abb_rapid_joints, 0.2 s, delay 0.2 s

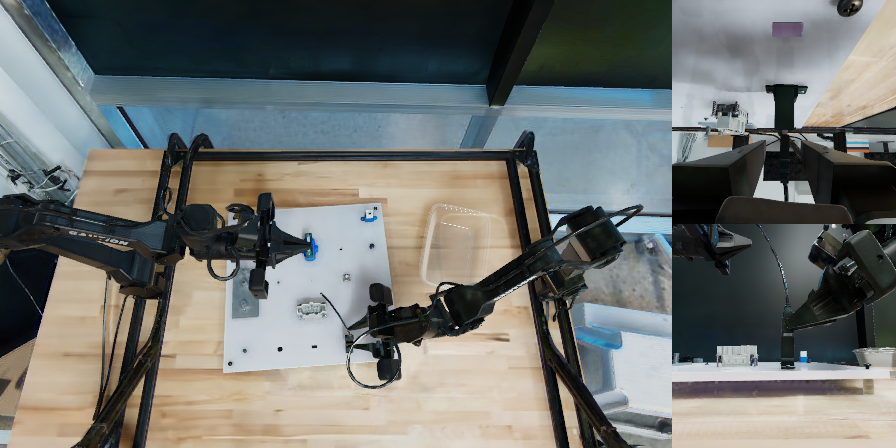R joints 20 104 47 26 15 8, 452 118 88, 85 4 -53, -5 100 -1, 30. Camera 486 304 1036, 0 -42 -91, -100 1 0
MoveAbsJ [20.3,104.0,46.5,25.6,15.5,7.9], vmax, fine, tool0;
g_MoveTo 30.5;

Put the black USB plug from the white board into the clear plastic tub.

MoveAbsJ [19.7,105.5,47.5,26.3,14.9,7.6], vmax, fine, tool0;
g_MoveTo 29.7;
